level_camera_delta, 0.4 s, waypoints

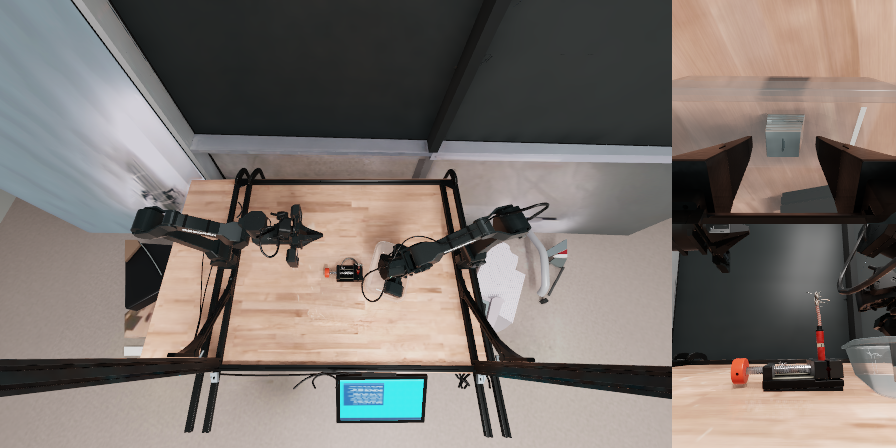R 197 1016 281, -24 97 8, -30 0 -95, 51. Camera 1043, -1 90 43, 100 1 0

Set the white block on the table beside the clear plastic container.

R500509501500500500449
